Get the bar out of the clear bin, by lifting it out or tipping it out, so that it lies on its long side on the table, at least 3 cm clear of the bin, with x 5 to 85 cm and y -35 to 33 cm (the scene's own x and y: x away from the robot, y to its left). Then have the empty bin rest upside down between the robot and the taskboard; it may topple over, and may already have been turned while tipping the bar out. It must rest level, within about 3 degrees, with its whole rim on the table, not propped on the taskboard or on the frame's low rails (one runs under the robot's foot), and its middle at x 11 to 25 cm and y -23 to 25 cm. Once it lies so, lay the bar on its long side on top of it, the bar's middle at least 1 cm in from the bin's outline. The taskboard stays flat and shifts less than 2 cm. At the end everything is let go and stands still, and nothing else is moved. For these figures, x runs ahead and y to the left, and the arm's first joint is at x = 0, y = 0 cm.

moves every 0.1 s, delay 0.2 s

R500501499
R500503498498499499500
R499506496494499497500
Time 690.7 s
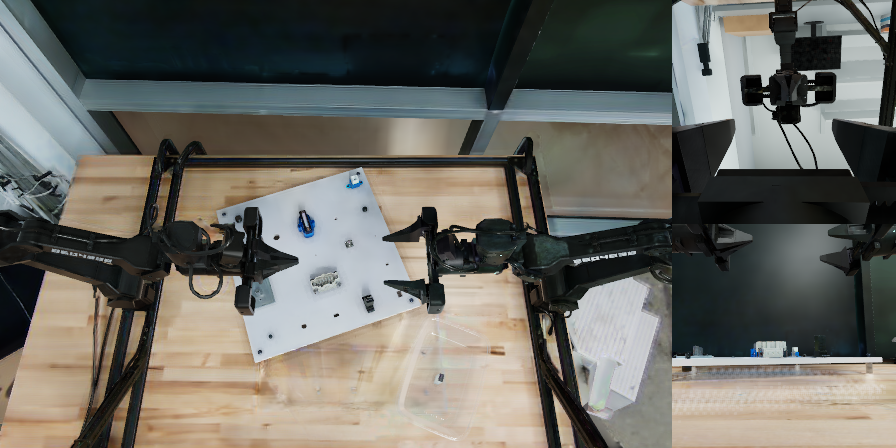C565 R518699322400509504496495400080

R498509493491499495500
R498512491488498493500
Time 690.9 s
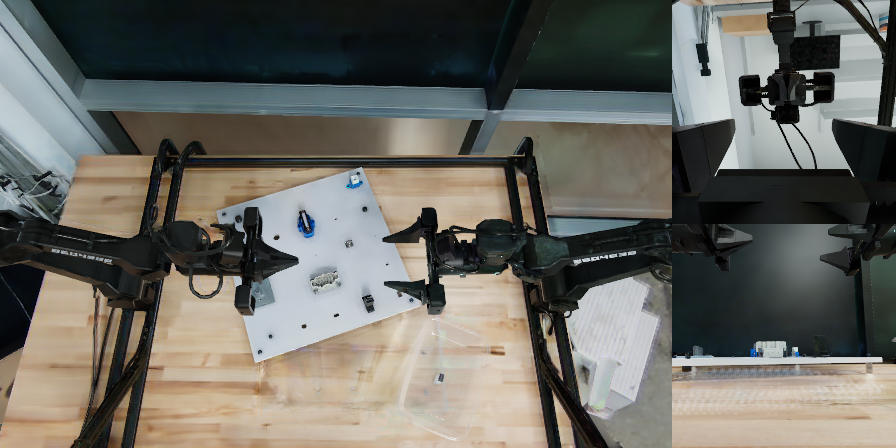C565 R517700321401510503496492400080

R498514489486498492500
R498516488484498491500
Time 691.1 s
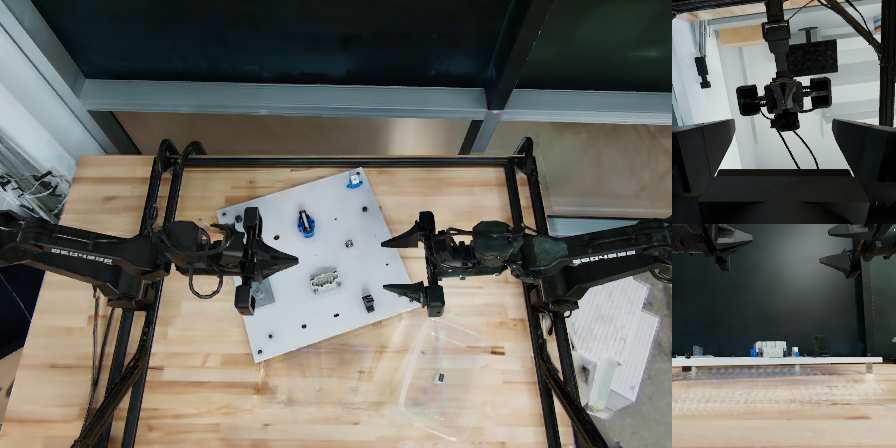C565 R517702319401515501496484401080

R499519485482498489500
R500520485481499487500
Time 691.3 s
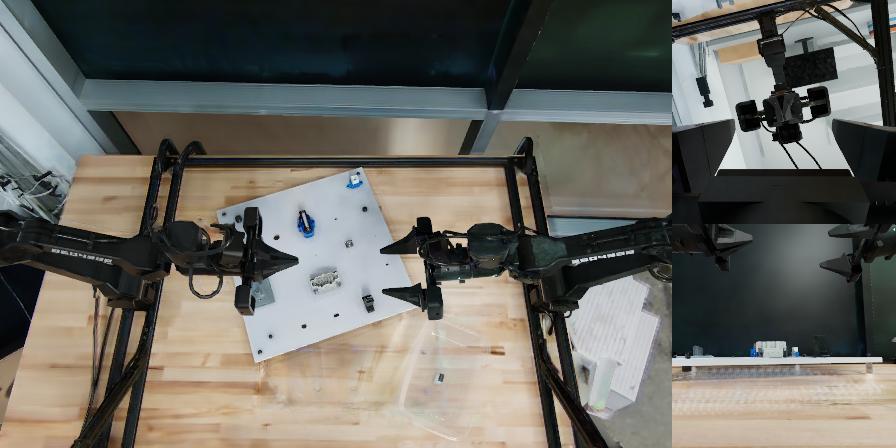C565 R517705317402521498496473404080

R501522483479500486500
R502523481478501485500
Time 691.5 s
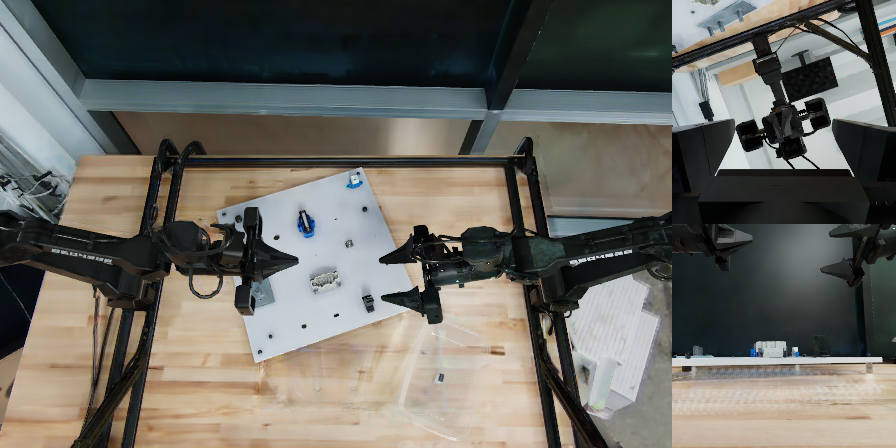C565 R517709314404529494494461408080

R504524480477502483500
R506525480477503482500
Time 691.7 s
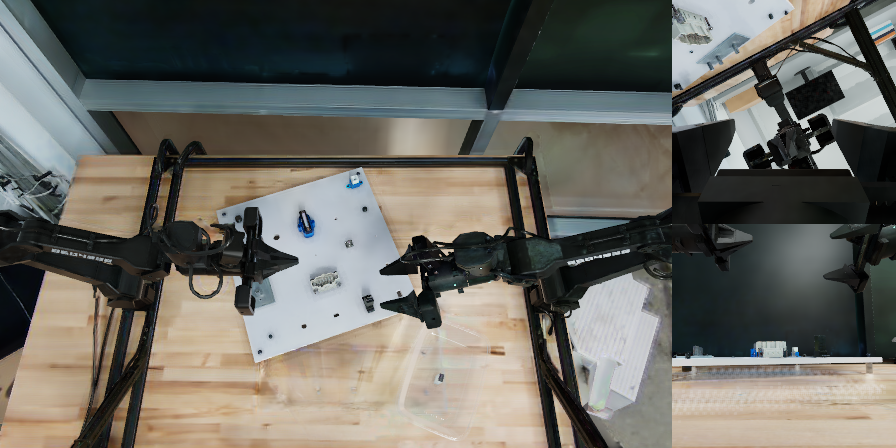C565 R517713310408537490488448415080

R509525480477504480500
R511524480477506479500
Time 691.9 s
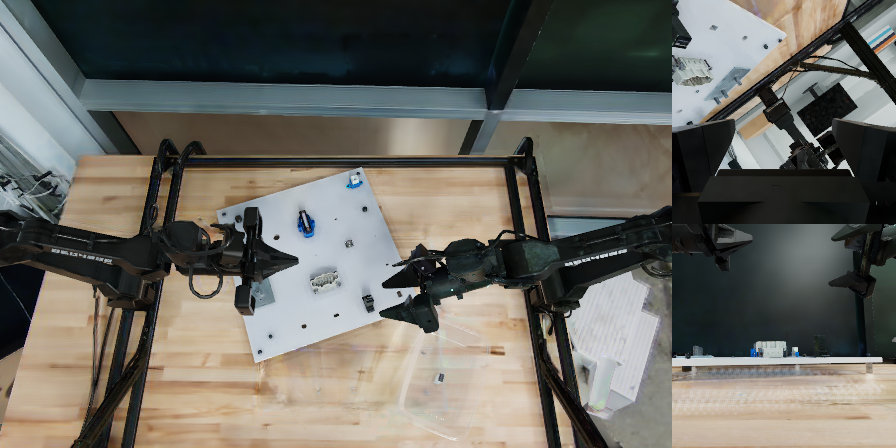C565 R518717306413547485479437425080

R512523480477507479500
R514523480478509478500
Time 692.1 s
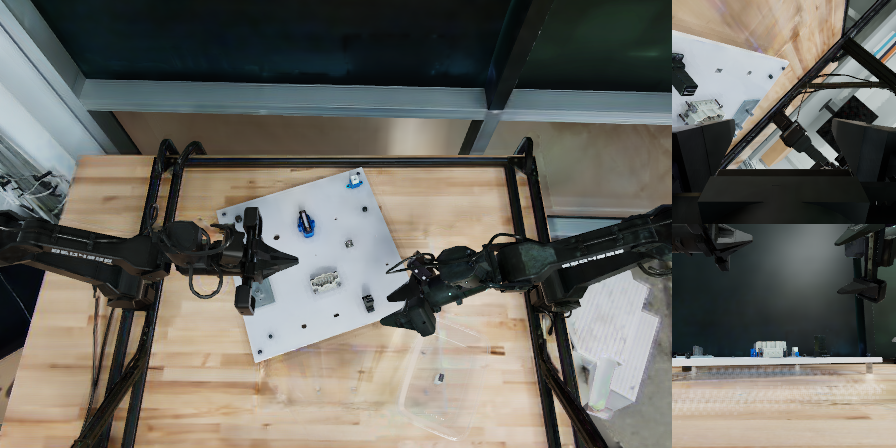C565 R521722302420556480467430436080

R516522481480510477500
R518521481481511476500
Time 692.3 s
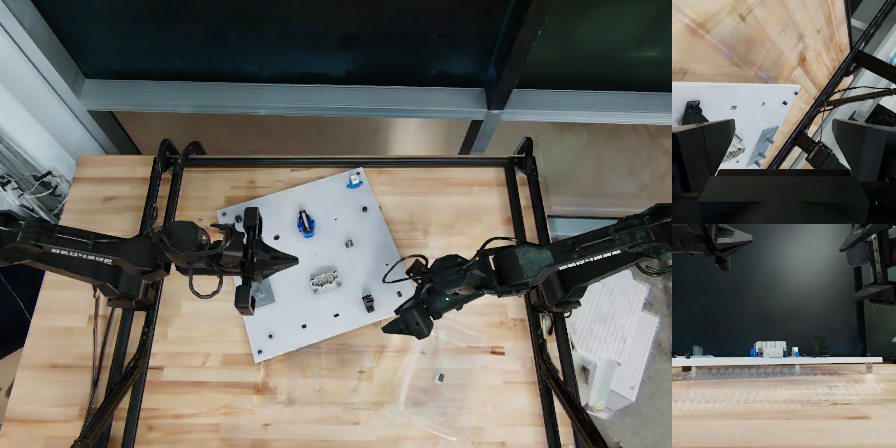C565 R523726298427564476453427450080

R519520483483513476500
R521518483484514476500
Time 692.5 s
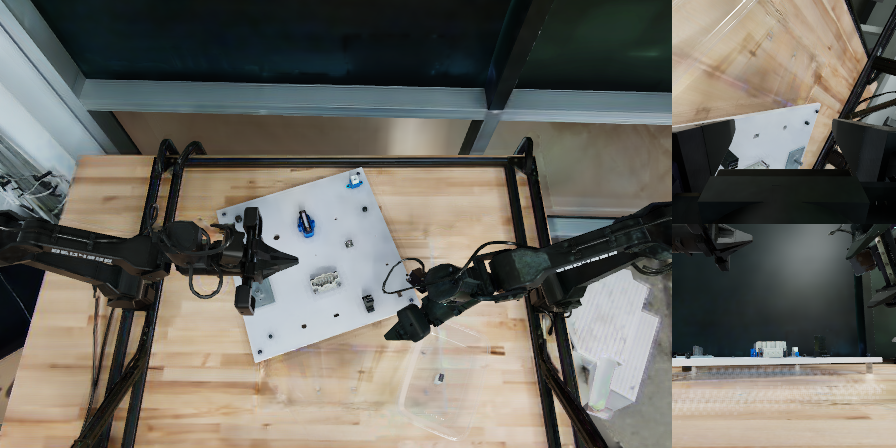C565 R526730295437572473437431464080

R521517485486514476500
R521515487488514477500
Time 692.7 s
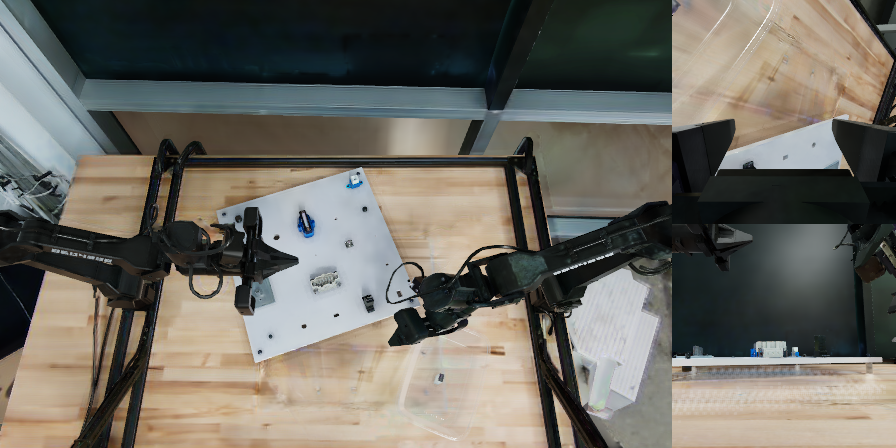C565 R530734291446579470424439478080

R522513488490515478500
R522511489491515478500
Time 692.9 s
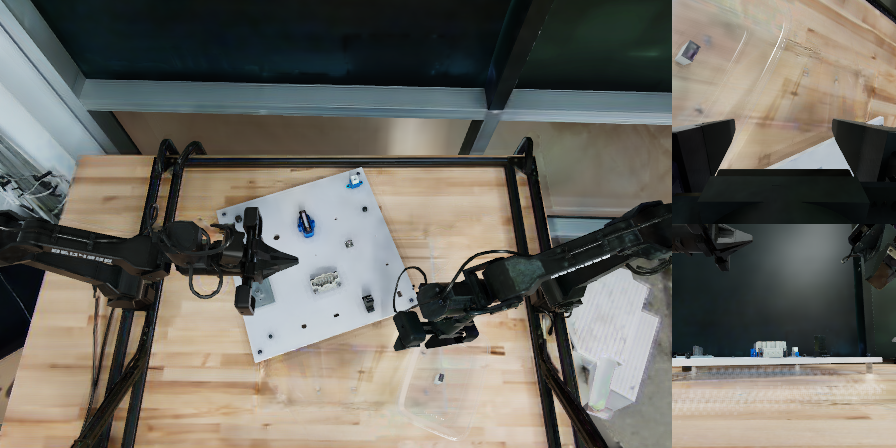C565 R534737289457584468413452491080

R521510490493514479500
R520509491495514481500
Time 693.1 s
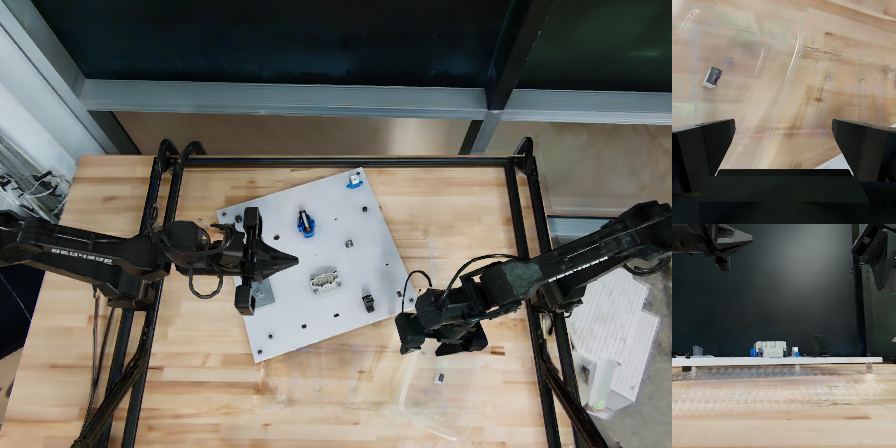C565 R539739286466588467406465504080

R518507493496513483500
R516505494497512485500
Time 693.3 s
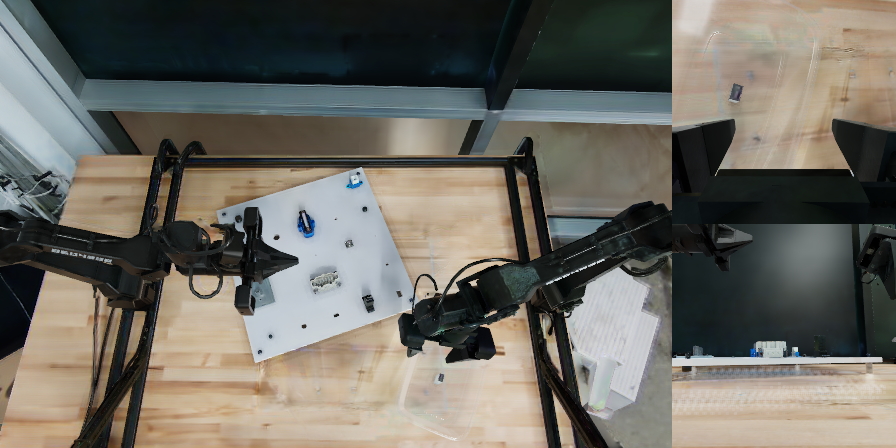C565 R542740285475591466403478513080

R515504496498511487500
R513504496499509489500
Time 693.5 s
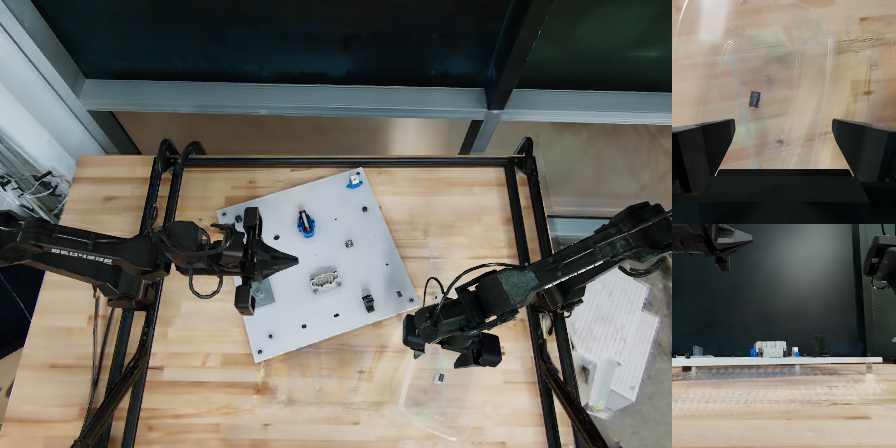C565 R545741284482592466403489523080

R510503497499507491500
R507501498499505493500
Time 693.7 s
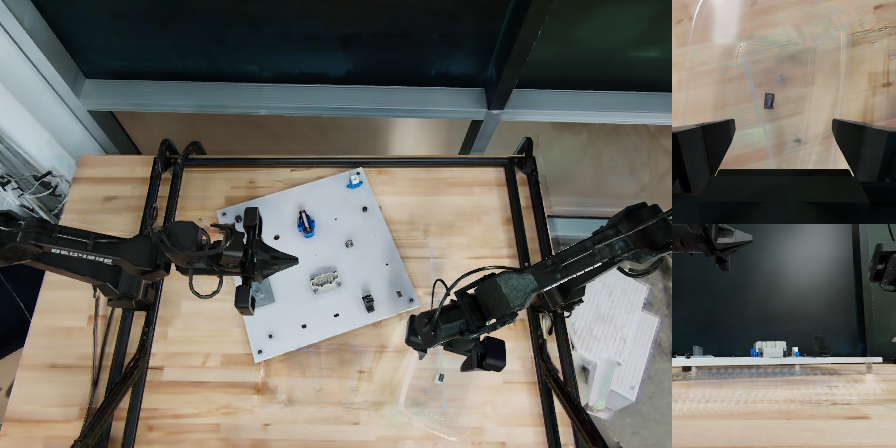C565 R548742283487593467404497529080

R505501499500503496500
R502501499
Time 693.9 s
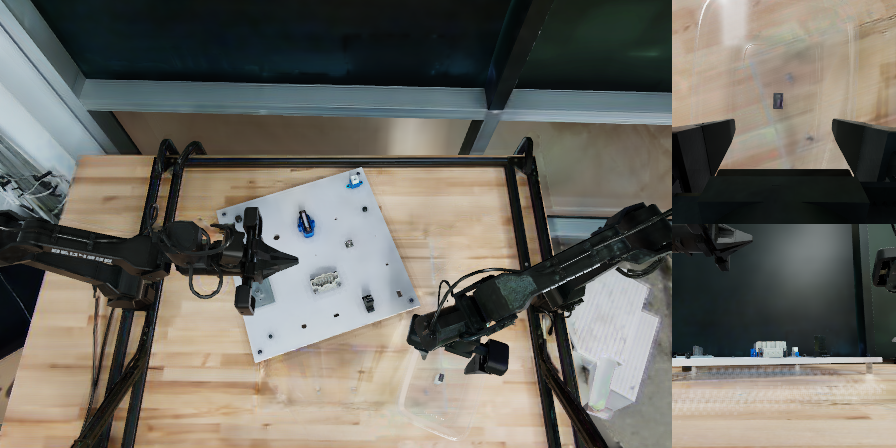C565 R549742282490594467405501533080

hold
hold
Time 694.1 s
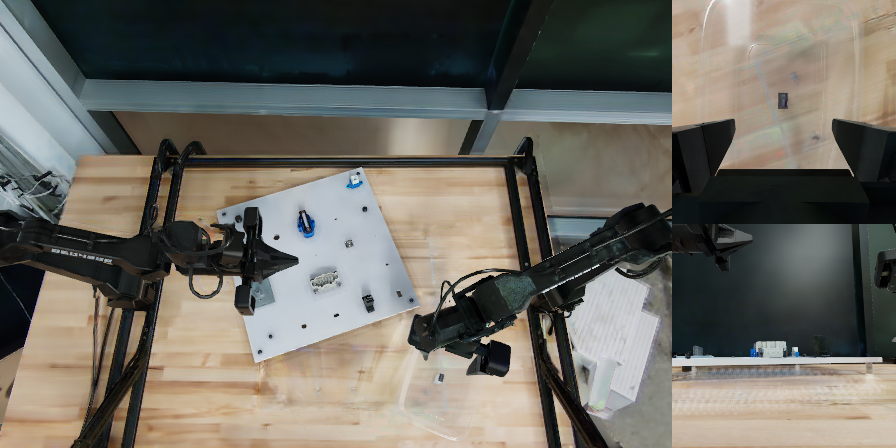C565 R550742282491594467406503534080

hold
hold
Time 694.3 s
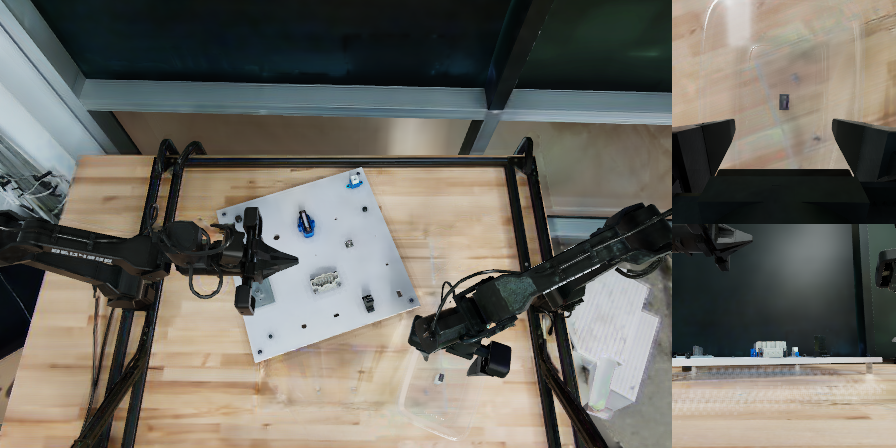C565 R550742282491594467406503534080

hold
R499512497500500499474
R496522492500500499474
R496525491500500500466
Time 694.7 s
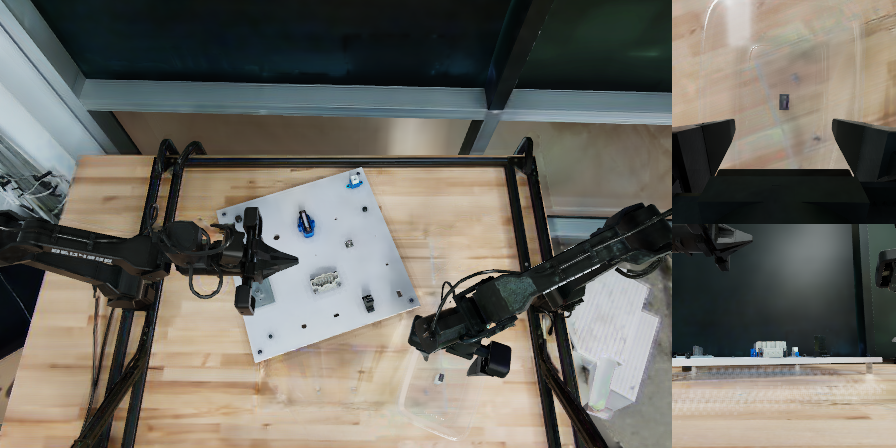C565 R550744282491594467406503534071

R496522492500500500479
R498518494500500500480
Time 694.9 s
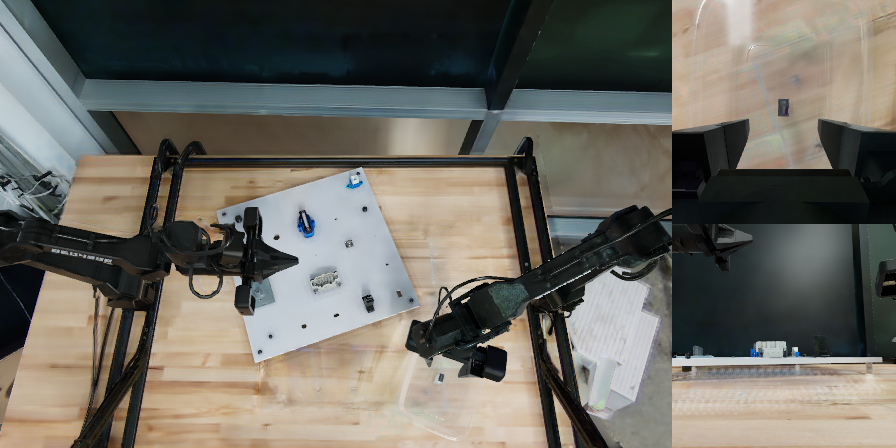C565 R549749280492594467406503533048

R498514495499500500490
R500508497500500500467
